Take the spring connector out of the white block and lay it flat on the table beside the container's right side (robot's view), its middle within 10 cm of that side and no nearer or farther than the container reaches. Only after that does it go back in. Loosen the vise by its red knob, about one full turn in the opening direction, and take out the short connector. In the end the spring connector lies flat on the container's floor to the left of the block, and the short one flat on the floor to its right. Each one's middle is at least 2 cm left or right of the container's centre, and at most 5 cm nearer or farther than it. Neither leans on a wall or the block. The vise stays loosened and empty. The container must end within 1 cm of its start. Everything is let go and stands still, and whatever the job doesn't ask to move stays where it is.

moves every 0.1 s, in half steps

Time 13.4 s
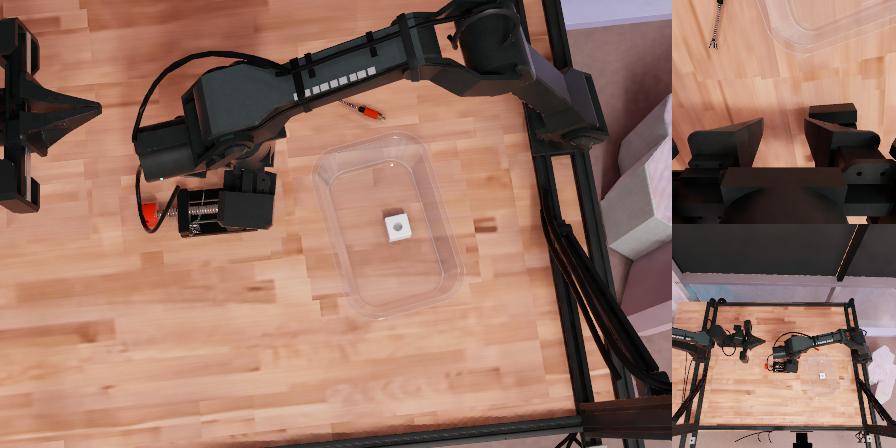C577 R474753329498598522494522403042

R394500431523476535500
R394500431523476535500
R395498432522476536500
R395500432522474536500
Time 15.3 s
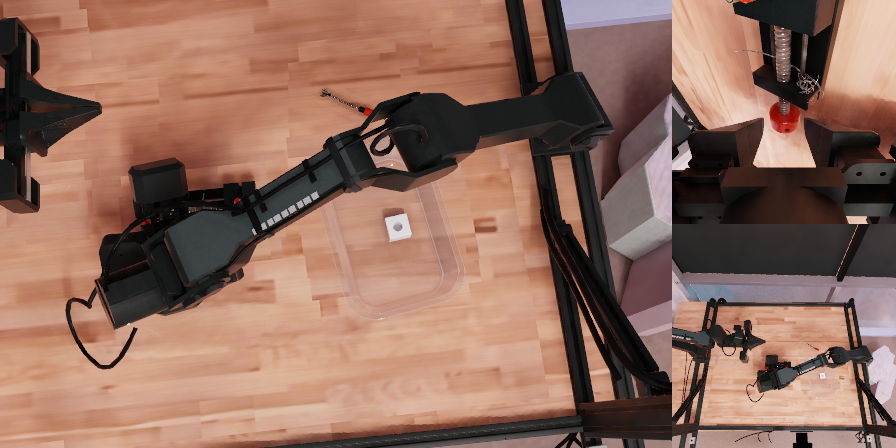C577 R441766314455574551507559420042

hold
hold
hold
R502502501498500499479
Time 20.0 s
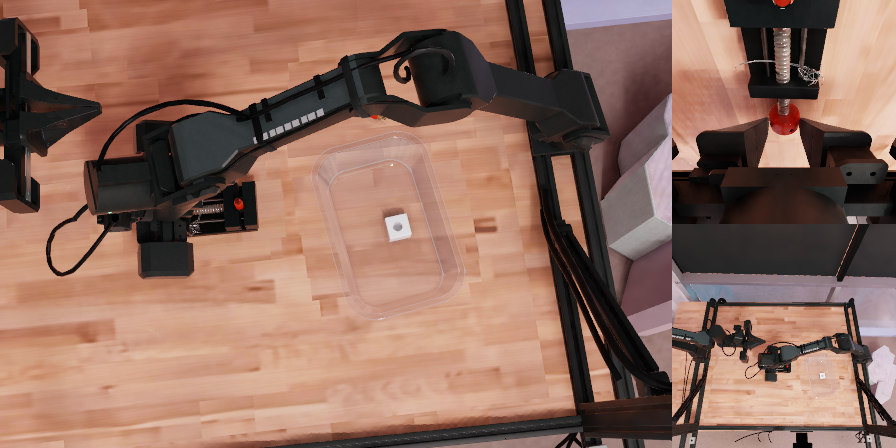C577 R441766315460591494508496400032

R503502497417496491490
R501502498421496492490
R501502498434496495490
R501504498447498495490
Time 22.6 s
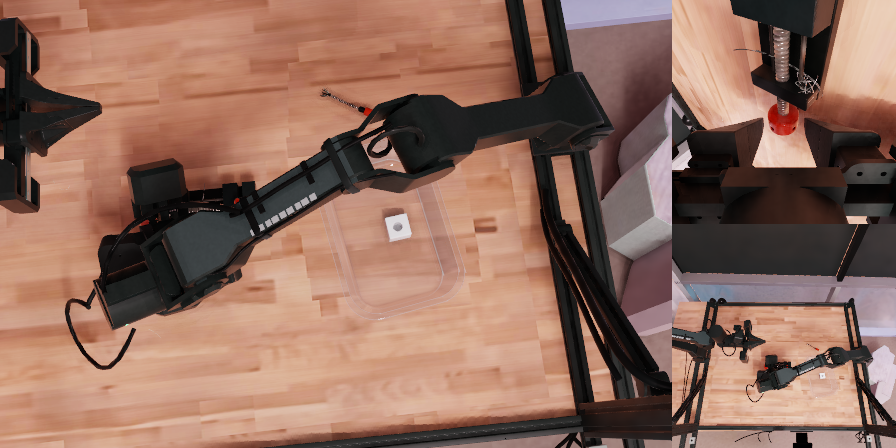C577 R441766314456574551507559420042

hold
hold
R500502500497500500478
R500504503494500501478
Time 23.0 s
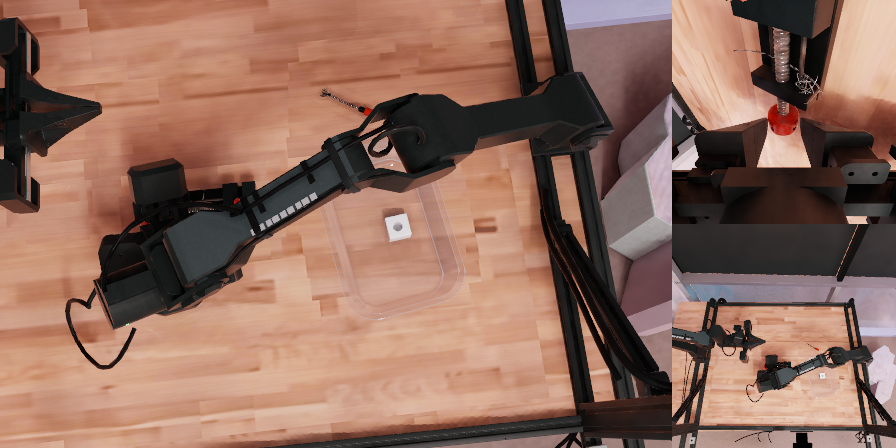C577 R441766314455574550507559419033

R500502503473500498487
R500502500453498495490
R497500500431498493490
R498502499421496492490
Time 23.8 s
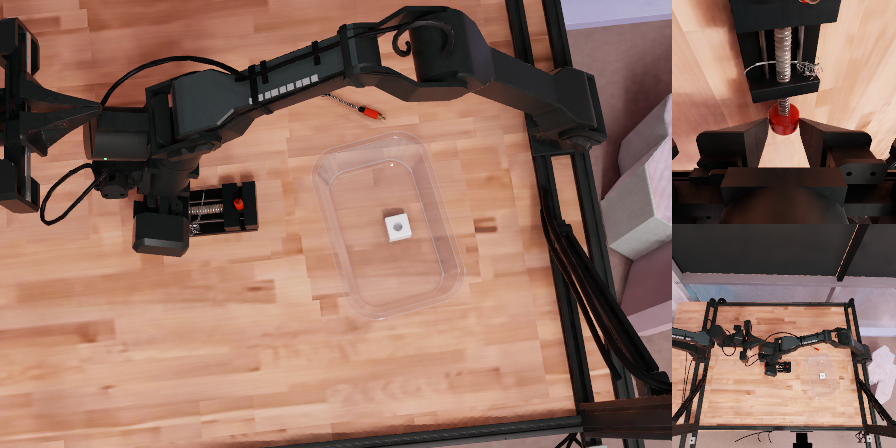C577 R441767315462587468507468405032

R501504498433496494490
R500502497447498495490
R501500496471498497490
R500502497491500498490
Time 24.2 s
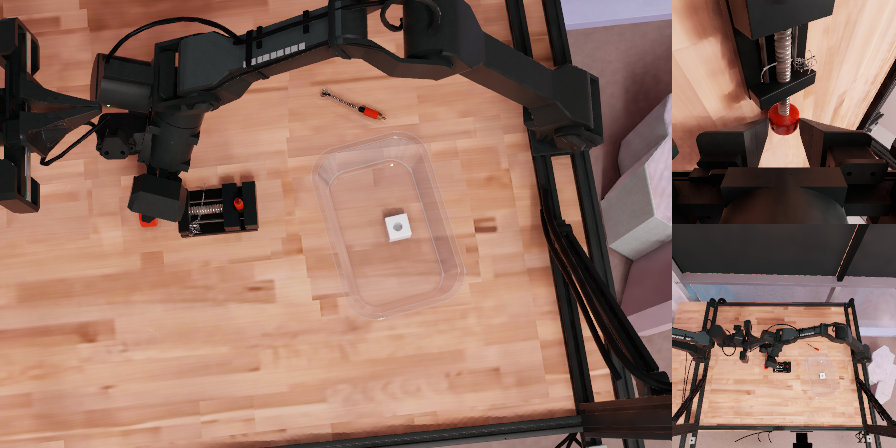C577 R441767316464574443505440420032

R499502494
hold
R501504496
R501504496
R500502497
hold
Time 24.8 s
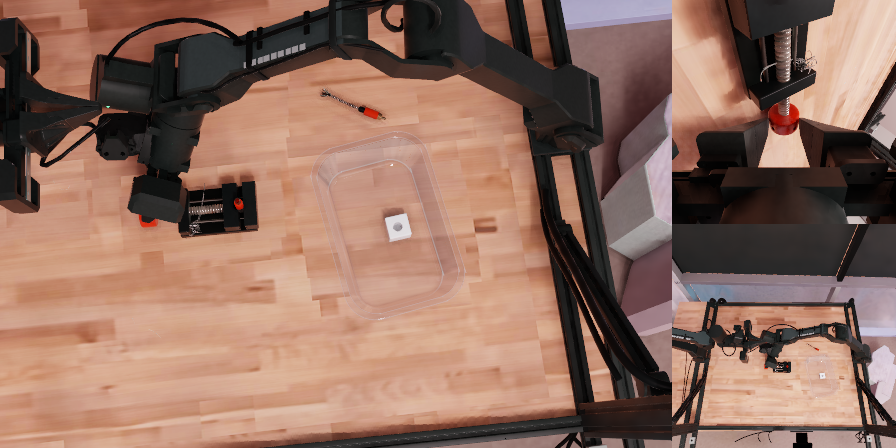C577 R441767316464574443505441419032

R500500497519500502514
R500498497537500505512
R498500496563502505508
R497500500577502506500
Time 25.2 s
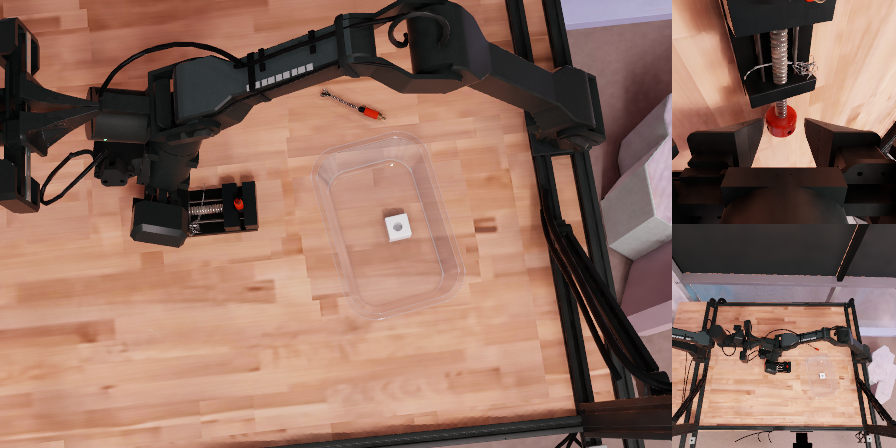C577 R441767315463587468507469405042

R499500502589504508500
R500500503592504508500
R502498501589504508500
R502498501585504507500
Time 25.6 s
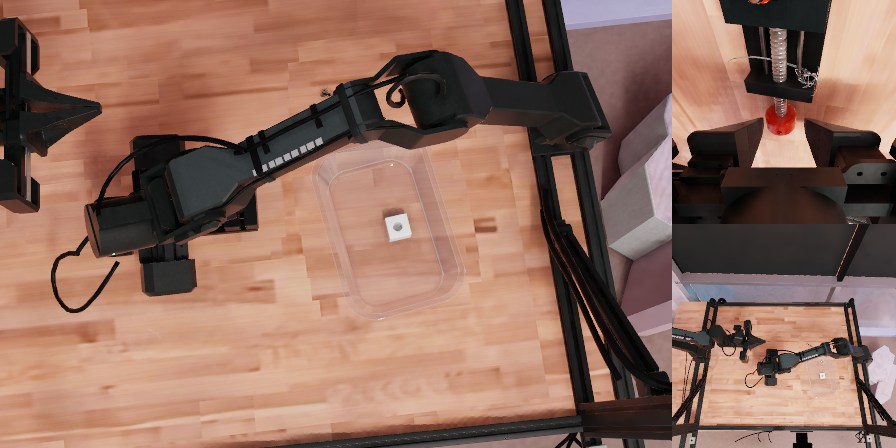C577 R441766314458587525508531405042

R500498503570504506500
R500500503556502504500
R500502503529502503500
R499502502510500500500
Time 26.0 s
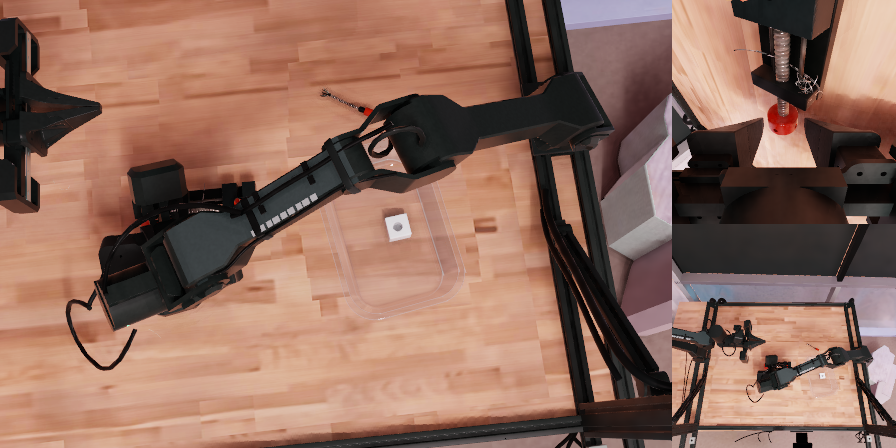C577 R441766314455574551507559420042

hold
hold
hold
R499502502497500500478
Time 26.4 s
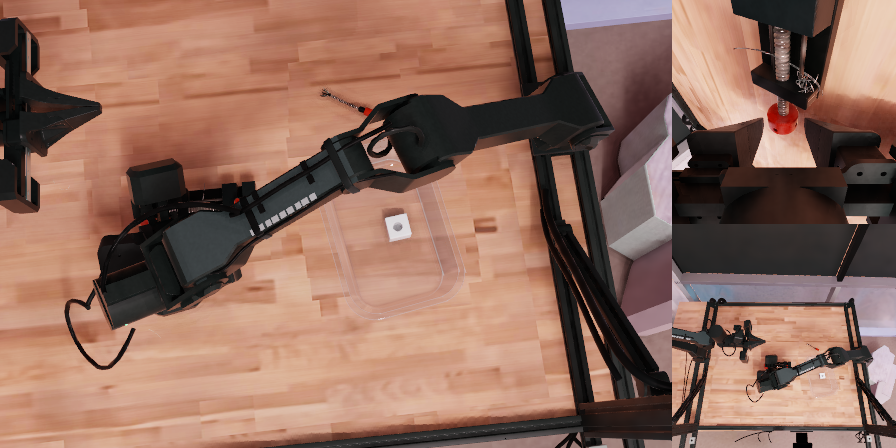C577 R441766314455574550507559420038

R500502503494500501478
R500502503473500498487
R498500499451498496490
R499500502433498494490
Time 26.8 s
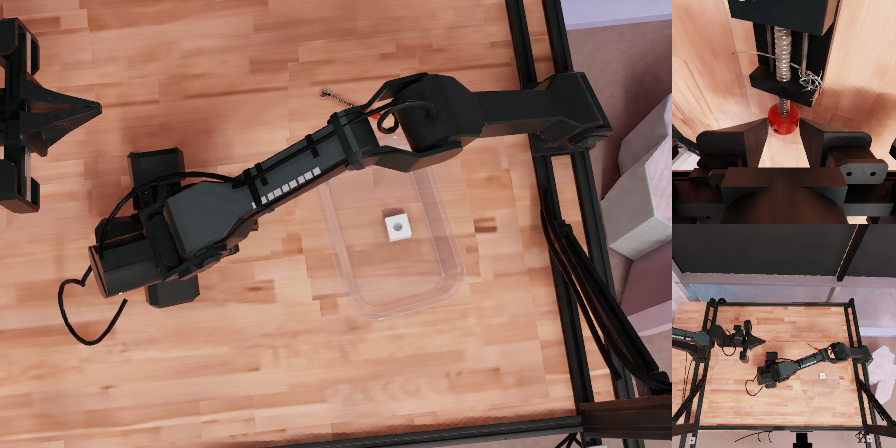C577 R441766315457584532508539408032

R500502500421496492490
R500502500415496493490
R501502498414496492490
R501502498417496491490
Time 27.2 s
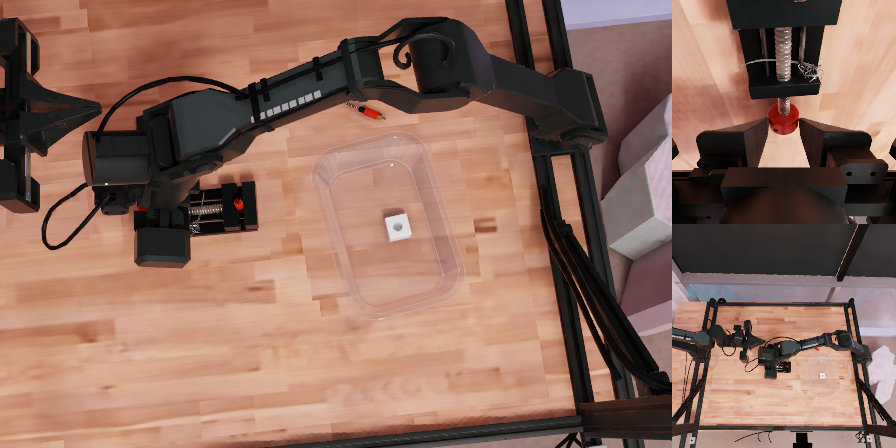C577 R441767315461590480508482402032

R501502496421496492490
R503504497435498494490
R503502497447498495490
R503502497471498497490
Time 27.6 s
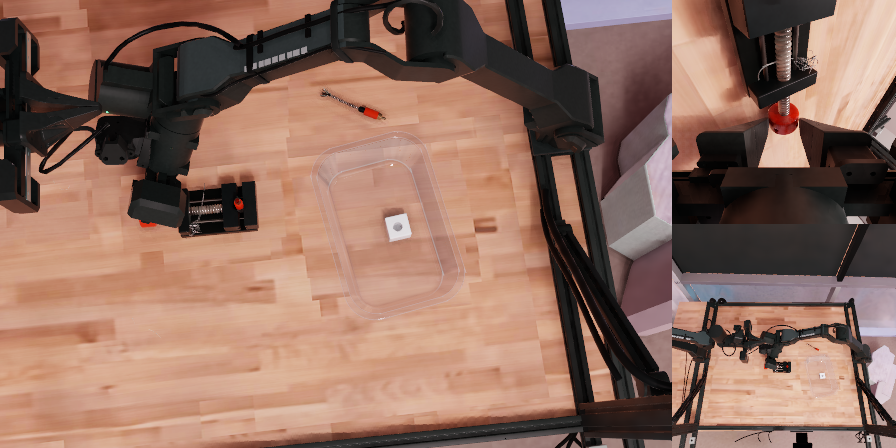C577 R441767316464575445505443418032

R501504498490498497490
R501502493
R501502496
R501502496
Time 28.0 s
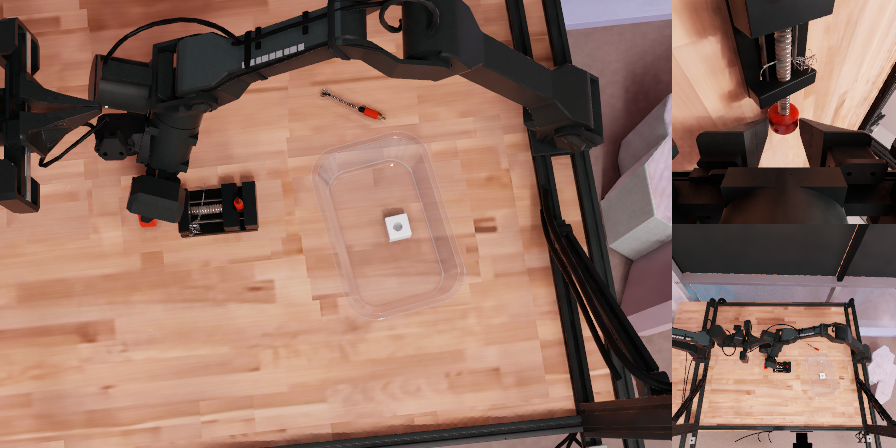C577 R441767316465574443505441419032

R501502496
R501502496
R501504496
R500500497519500502514
R498496499537502505512
R500500497563502505508
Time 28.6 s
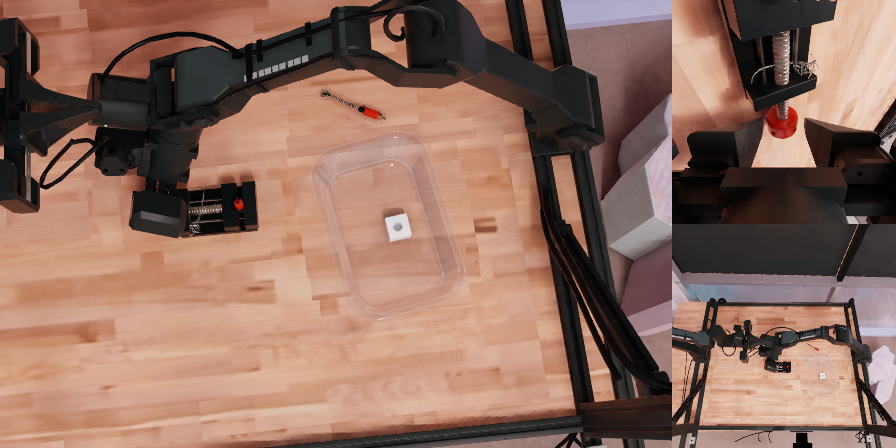C577 R441768315464583457506456410042

R498500499579504508500
R500500500589504508500
R501502498592504508500
R502498501589504508500
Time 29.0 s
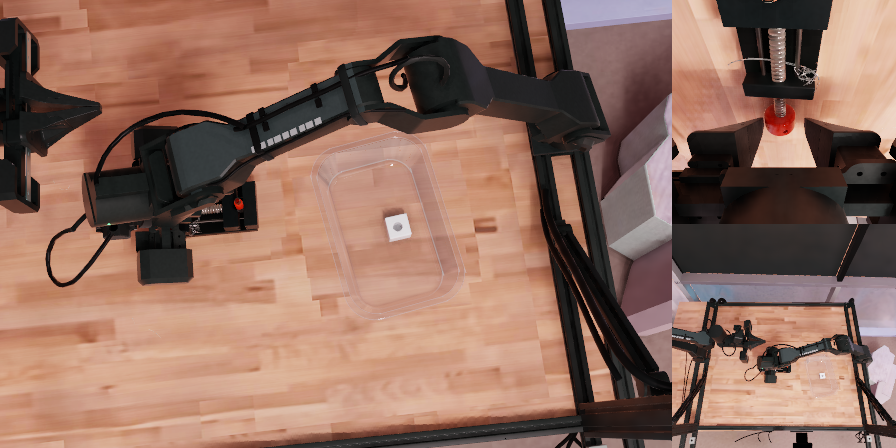C577 R441767314459590511508516402042

R502496501585504507500
R500498503569504504500
R500498503556502504500
R501500506532502502500
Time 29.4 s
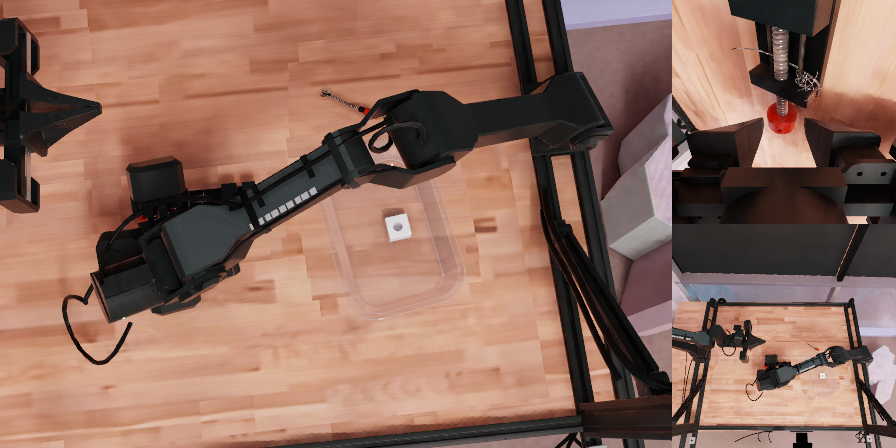C577 R441766314456575549507558419042

R499500502510500500500
hold
hold
hold
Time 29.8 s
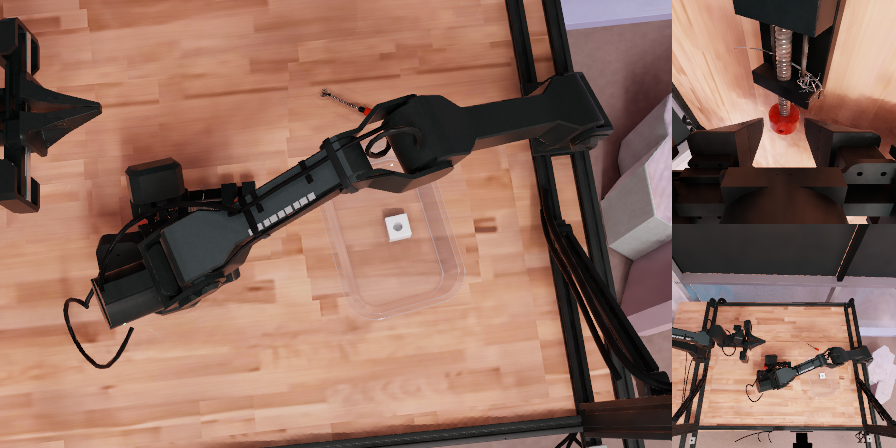C577 R441766314456574551507559420042

hold
R502502501497500500478
R502502501494500501478
R500502500473500498487
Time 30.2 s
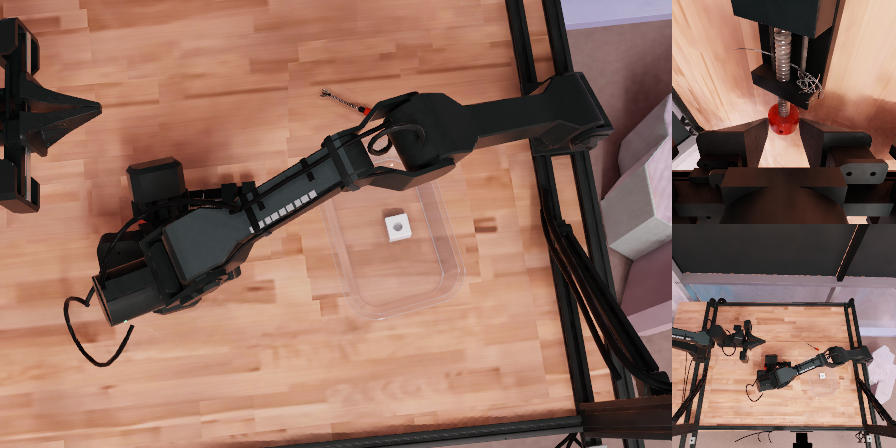C577 R441766314455576548507556418032

R500502500453498495490
R499500502433498494490
R500500500423496494490
R500502497415496493490
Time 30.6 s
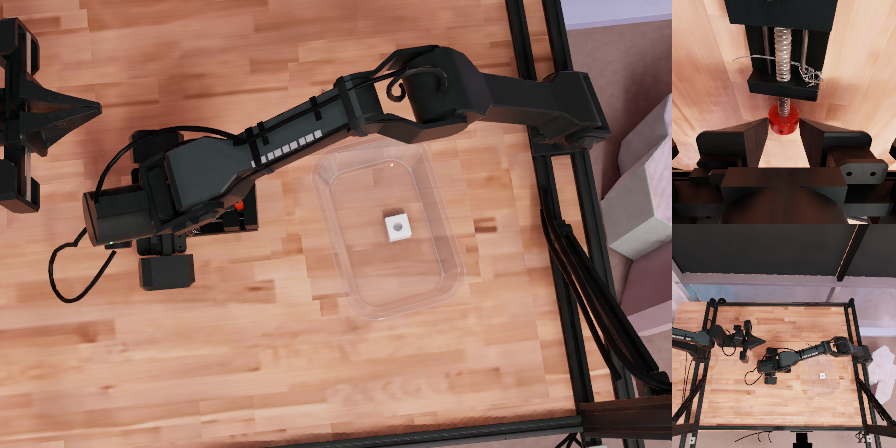C577 R441766315459591508508512401032

R501502498414496492490
R501502498417496491490
R501502498420496494490
R501502498434498495490
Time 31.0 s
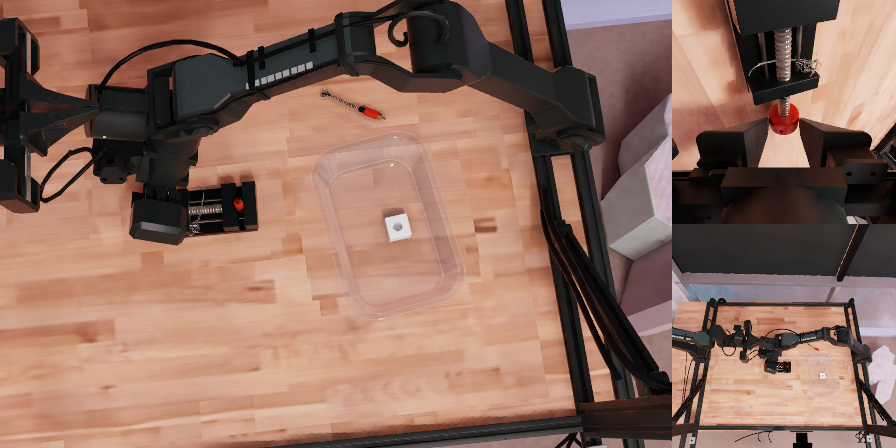C577 R441767315463582457506456410032

R501502498447498495490
R501502496473498496490
R501502496491498498490
hold
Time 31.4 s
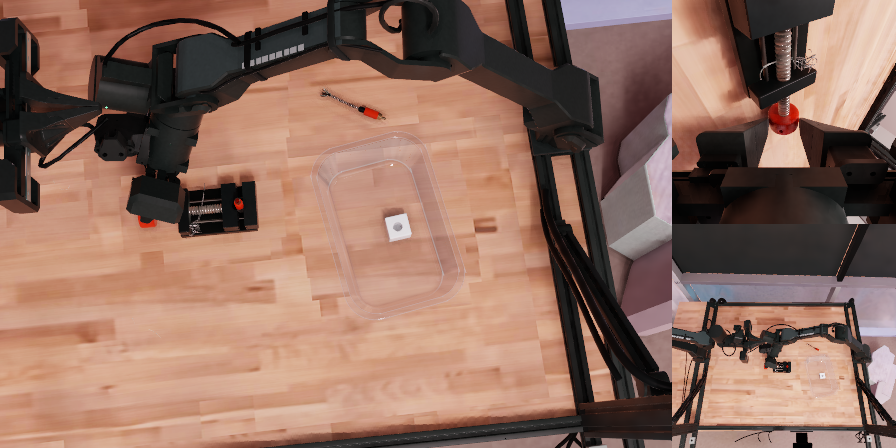C577 R441767316464575444505441419032

hold
hold
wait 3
R500502497500500500514
R501502498500500500509
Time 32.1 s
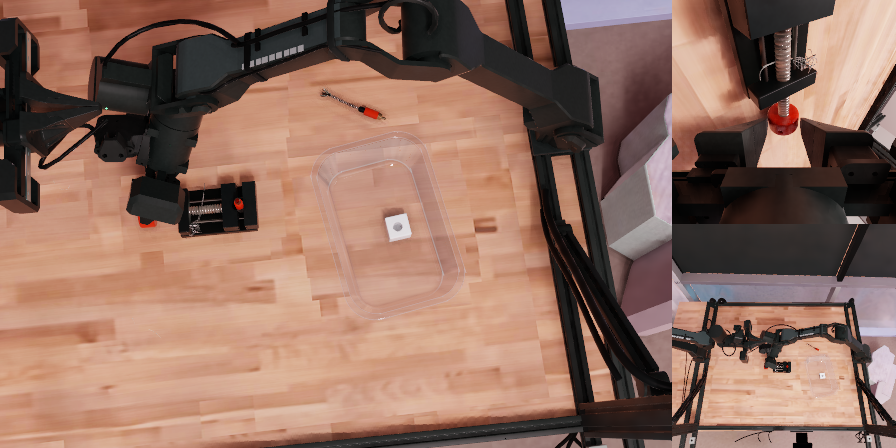C577 R441768315465574443506441419038

R504486508503504505505
R507468523507508511500
R538456520521512525500
R567452513535514533500
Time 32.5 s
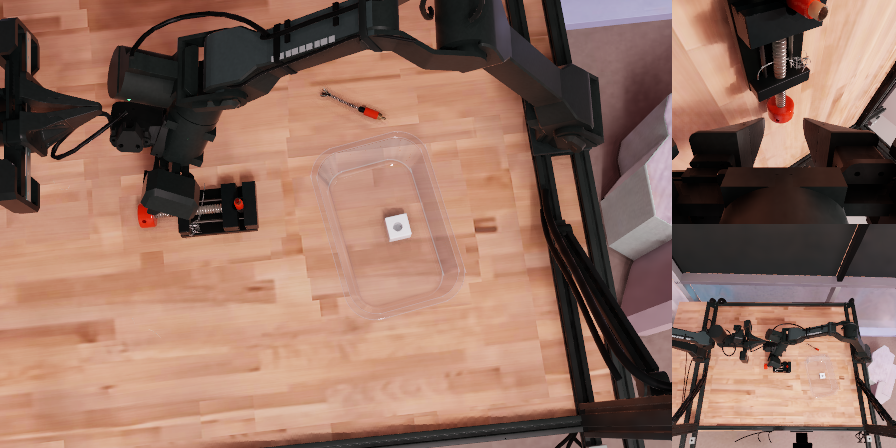C577 R446761318453575453507450414040

R588466500545514537500
R591476499549514538500
R589486498549512535500
R585488497547510534500
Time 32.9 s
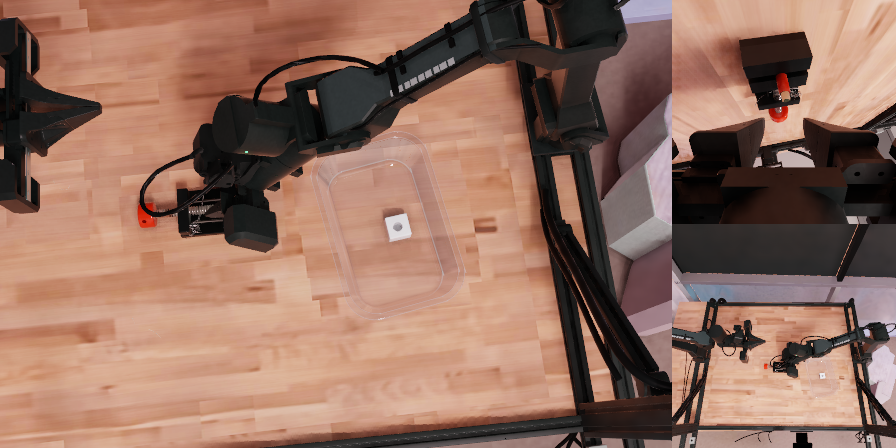C577 R463756317432571482510484402040

R562490499534508525500
R544494500523506516500
R519494502511504509500
R507498501
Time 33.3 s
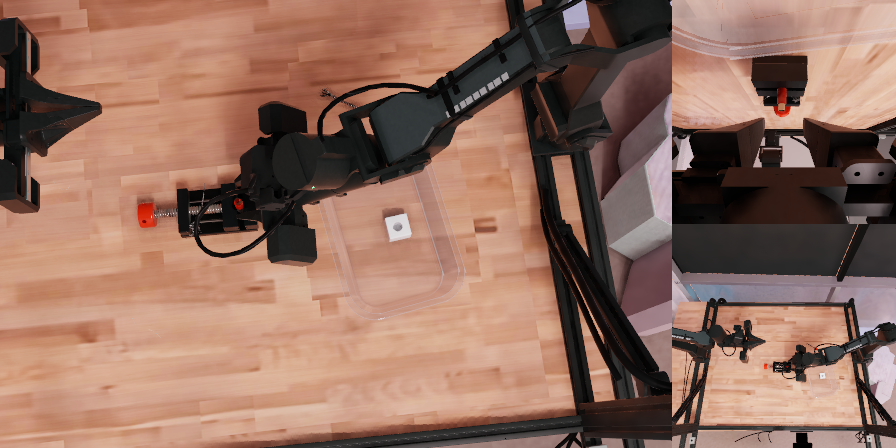C577 R471754317425565494508500400040

hold
hold
hold
R496512502500500500484
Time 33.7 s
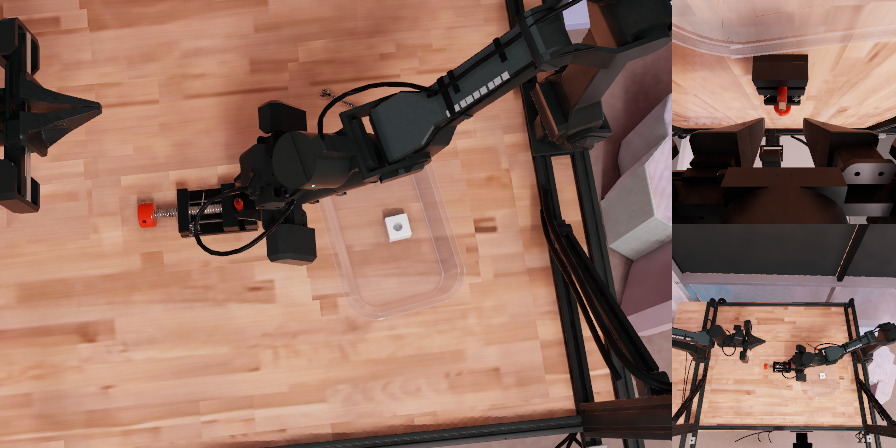C577 R471754317424565494508500400037

R492522501500500500484
R492528501500500500490
R493528499
R493522499
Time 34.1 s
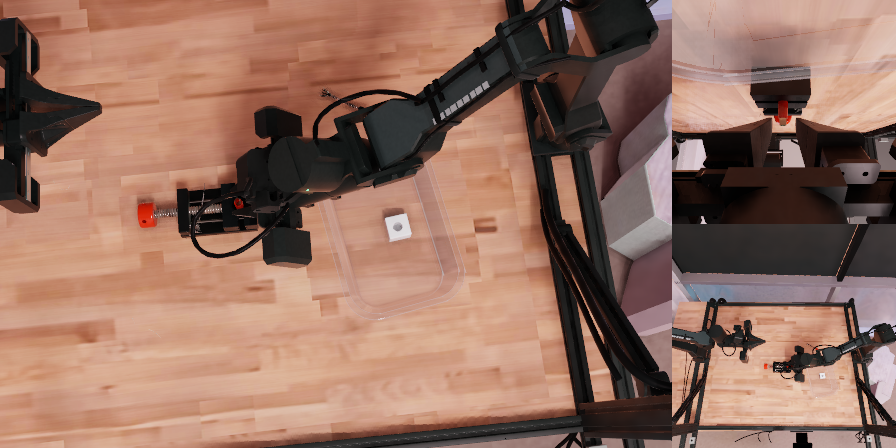C577 R469759317424565494508500400024

R494516501
R498508499
hold
hold
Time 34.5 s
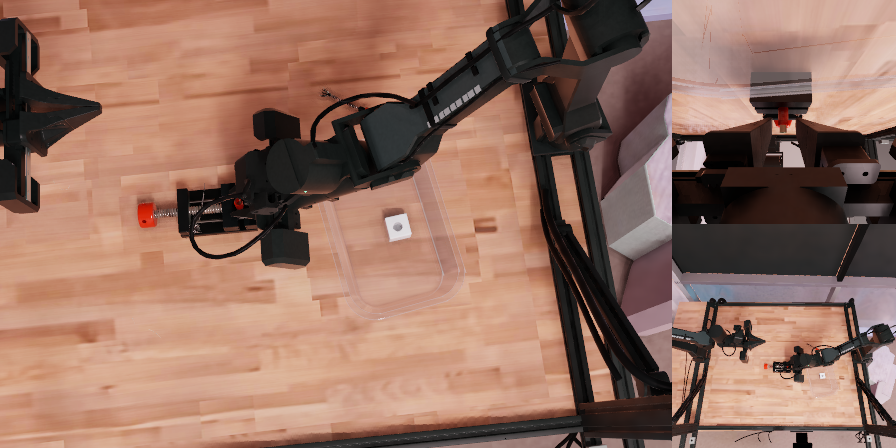C577 R469761317424565494508500400024

hold
hold
R500502500500500500476
R500502500500500500476
R500500500500500500488
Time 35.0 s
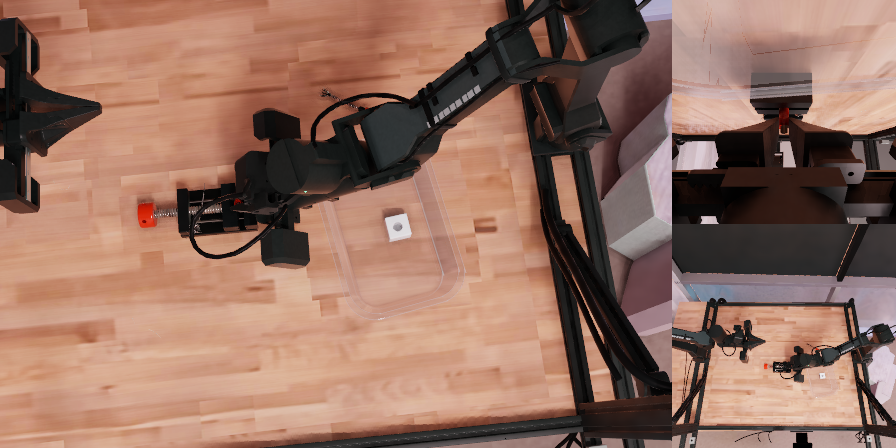C577 R469761317424565494508500400010

R500500500500500500491
R500502500500500500491
R500500500500500500491
R500484500
R500468500
R502452501
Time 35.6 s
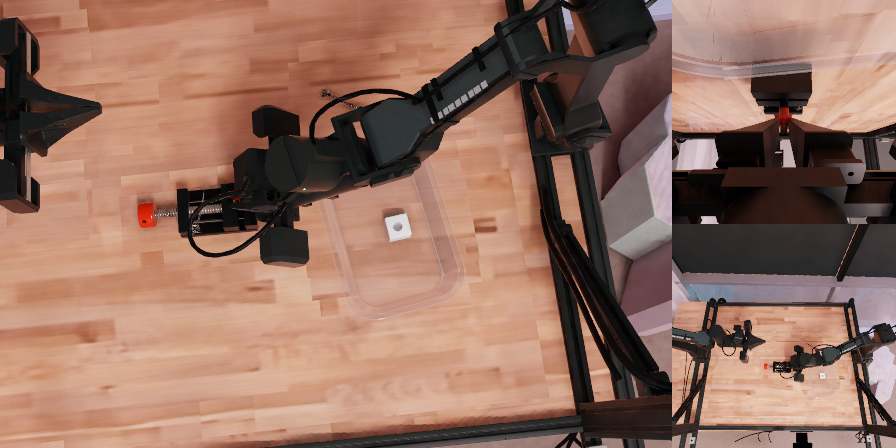C577 R469757317424565494508500400010

R502444501
R500446500
R500452500
R500472500
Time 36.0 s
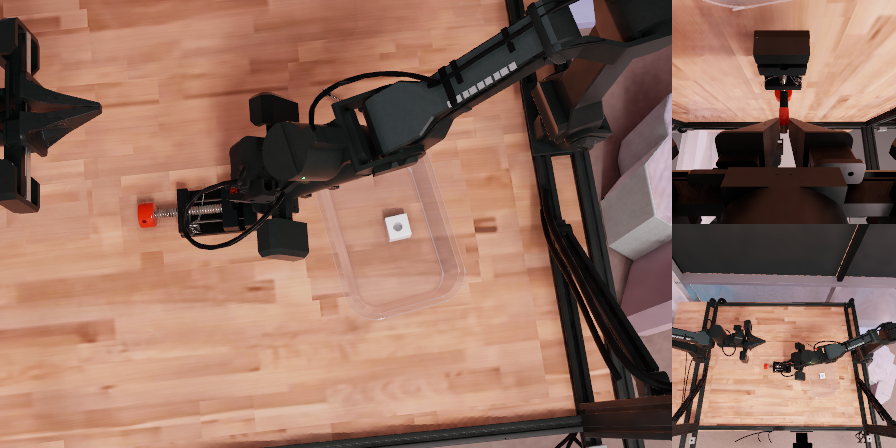C577 R469748317424565494508500400010

R500490500
hold
hold
R514494501502498488491
R532492502504496480491
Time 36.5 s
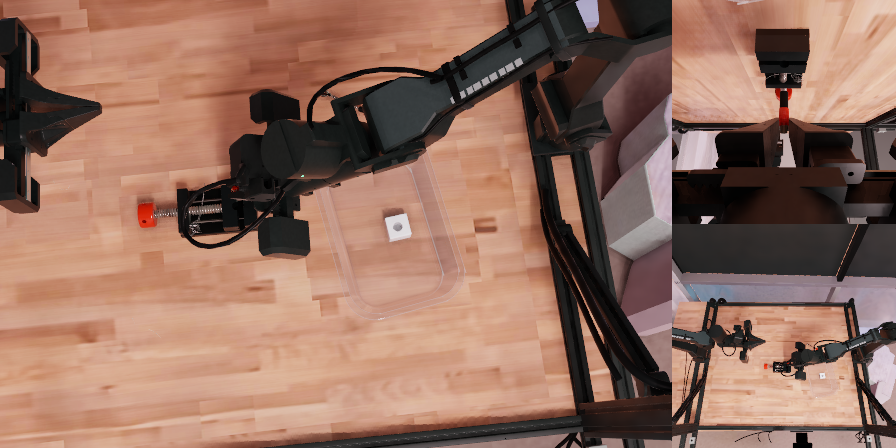C577 R471747317428569494508500400010

R559488504506494464491
R580492506510492449491
R592504508511492439491
R596516509512492438491
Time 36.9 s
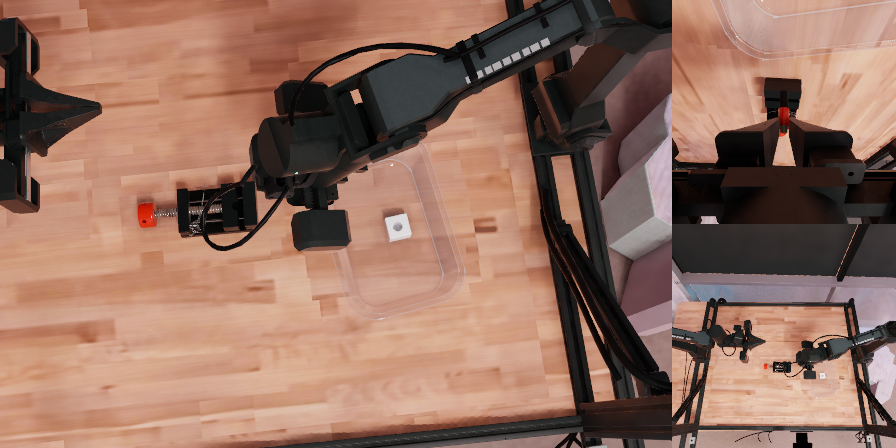C577 R486745319456590496514503401010

R599524508512492438491
R599530508511490436491
R590538509511490436491
R582542507511492436491
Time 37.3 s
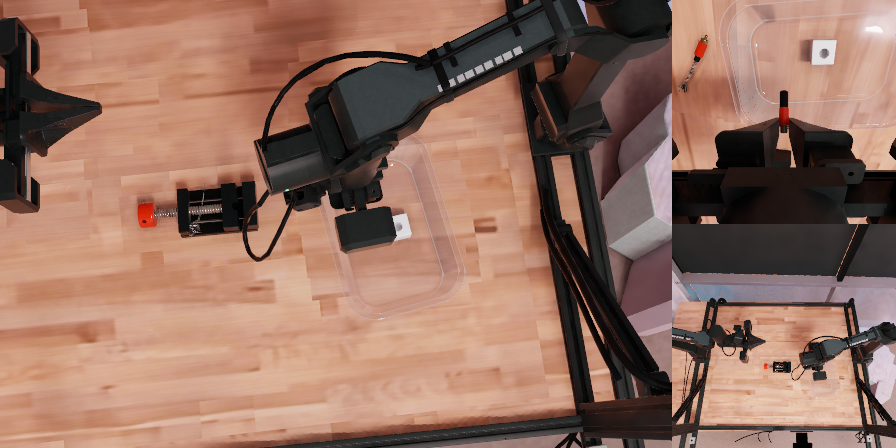C577 R505751320499600502521502402010

R553558505511492442491
R530572501510492446491
R512568502508494462491
R503556500504496480491
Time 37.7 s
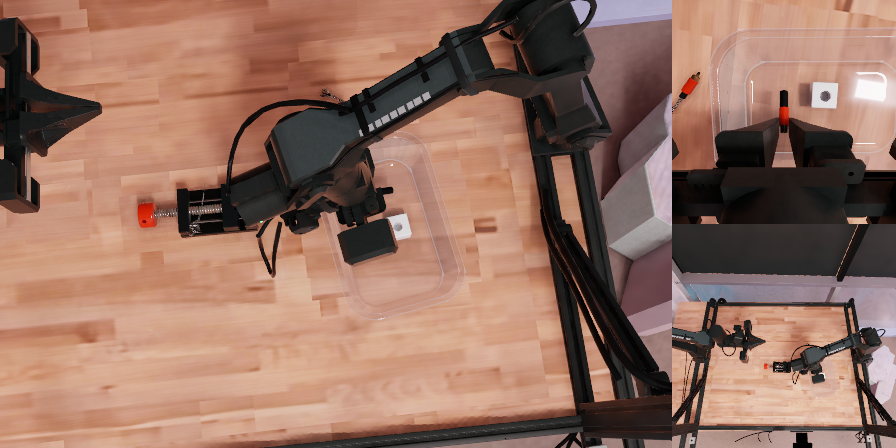C577 R510763321529595509527501404010

R500536500502500491491
R500524500
R500510500
hold
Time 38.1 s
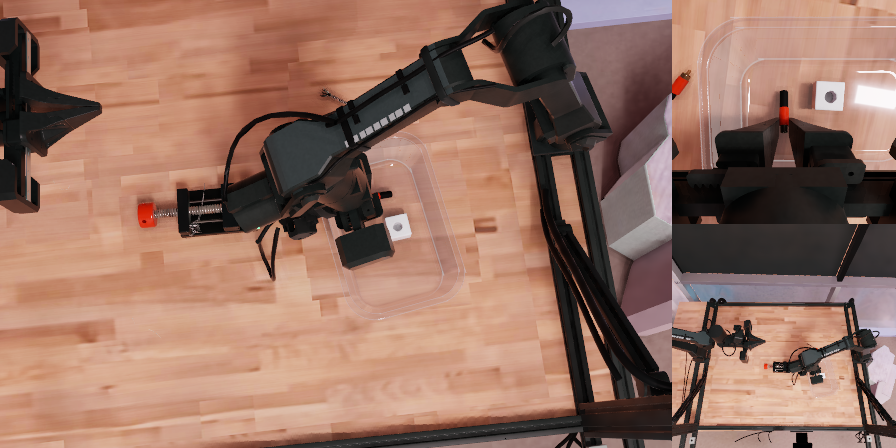C577 R510768321532594510527501404010

hold
hold
R500500500498500499515
R500500500500500500515
R500500500500500500512
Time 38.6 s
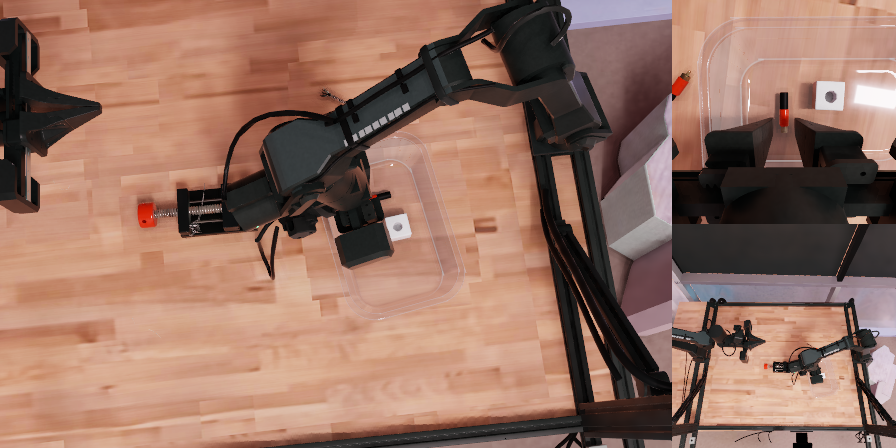C577 R510768321532594509526501404022

hold
hold
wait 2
R500480500500502503500
R500460500499504504500
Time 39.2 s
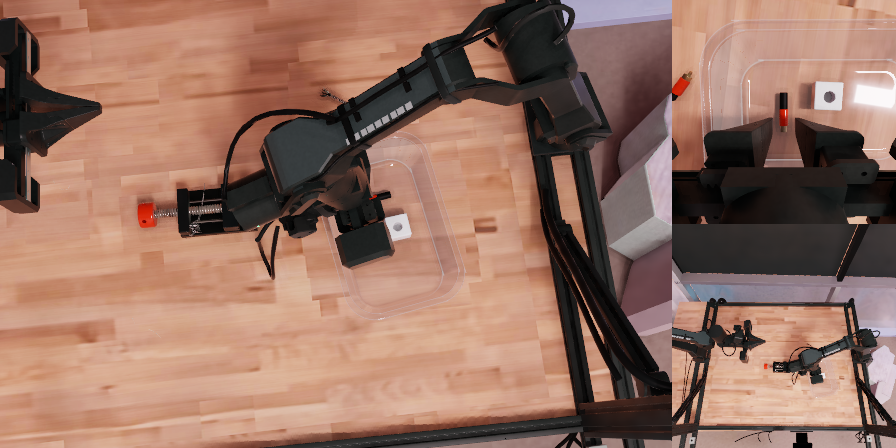C577 R510765321531595509526501403023

R501432506499518514500
R502414510498532524500
R511436553500544531500
R519466593501548534500
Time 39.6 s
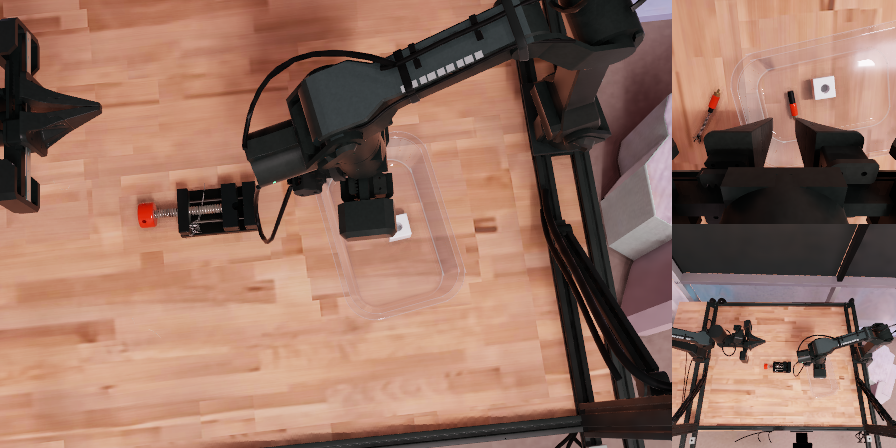C577 R512752327516599503502503400023

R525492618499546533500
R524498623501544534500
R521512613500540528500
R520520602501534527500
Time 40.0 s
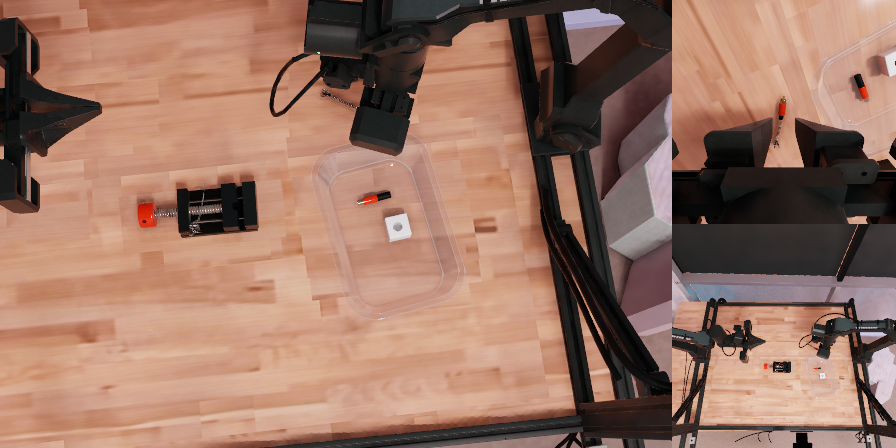C577 R517753351495600502472500404023

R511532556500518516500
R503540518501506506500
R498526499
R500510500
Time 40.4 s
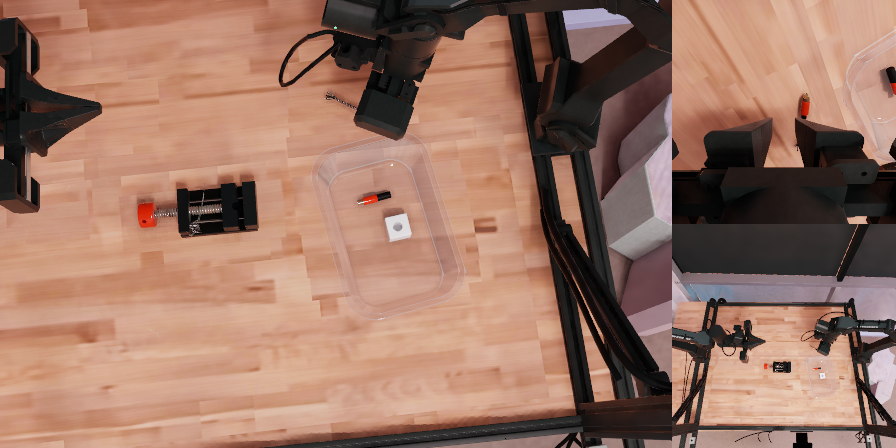C577 R518758355490599502467499406023

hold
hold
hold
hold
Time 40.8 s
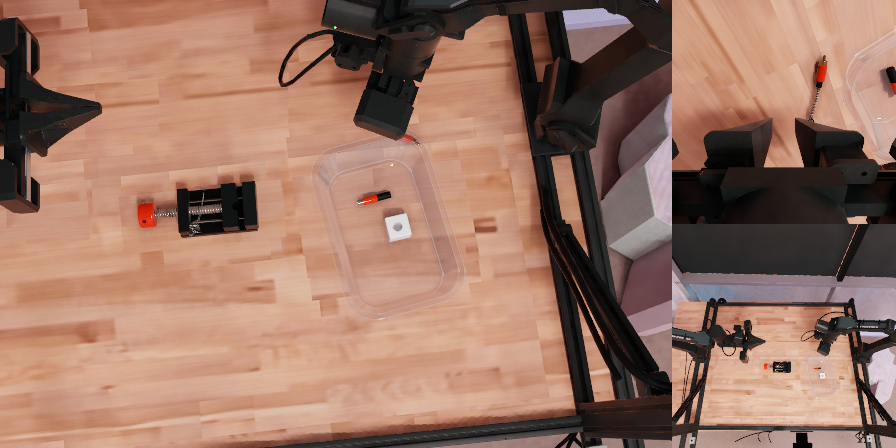C577 R518758355490599502467499406023

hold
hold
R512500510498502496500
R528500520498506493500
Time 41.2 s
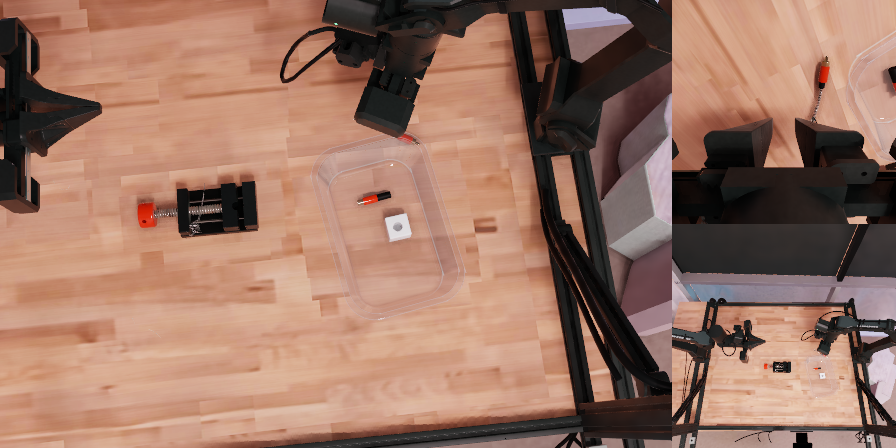C577 R520758357492600502465499406023

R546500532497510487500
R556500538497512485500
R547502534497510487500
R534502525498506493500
